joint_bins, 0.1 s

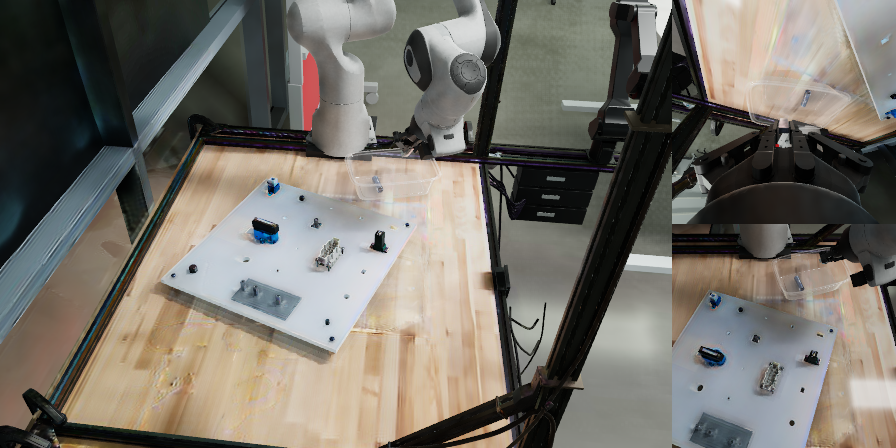R joints 27 -4 10 -151 9 111 -38, 189 182 134, -54 -24 -81, 41 -91 0, 15. Camera 1344 152 843, -77 -9 -63, -12 99 0

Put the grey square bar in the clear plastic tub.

128 131 129 126 129 133 128 0
